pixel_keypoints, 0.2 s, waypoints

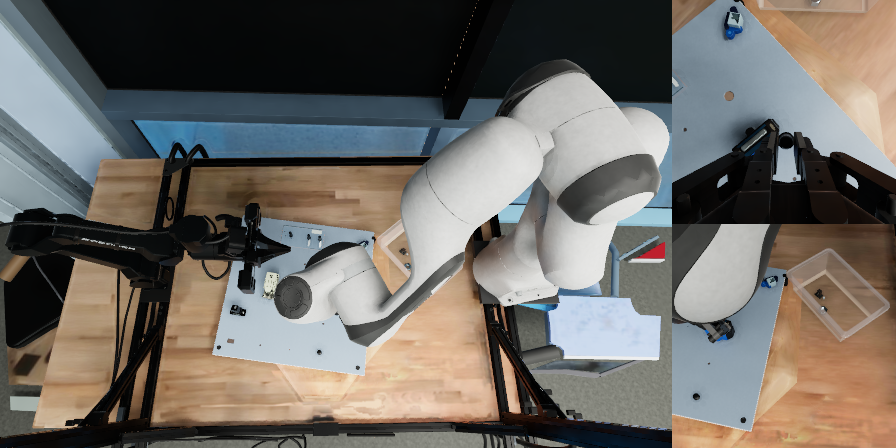R 0 179 956, 21 19 96, 67 69 -28, 15. Camera 1072, 1 -39 -92

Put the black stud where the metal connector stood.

R473621496484614495490624499
